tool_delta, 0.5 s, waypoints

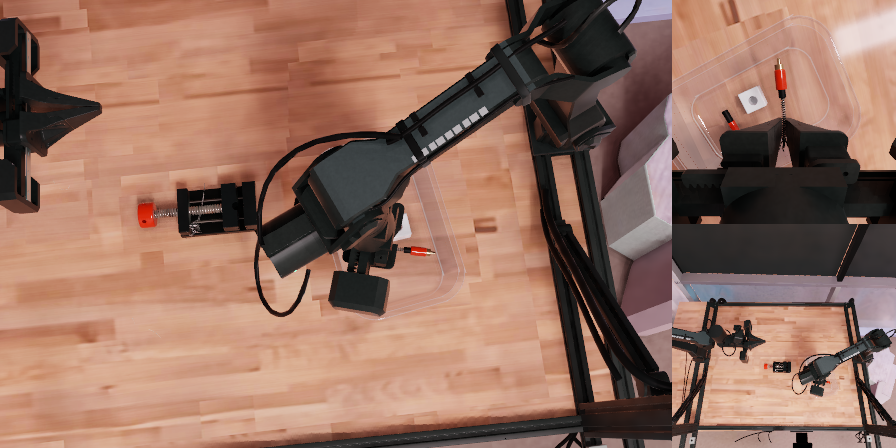R 57 1015 212, 20 98 -5, -19 -1 -98, 4. Camera 1095, 0 97 23, 100 0 0

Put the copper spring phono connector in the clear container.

R487509558503499492496
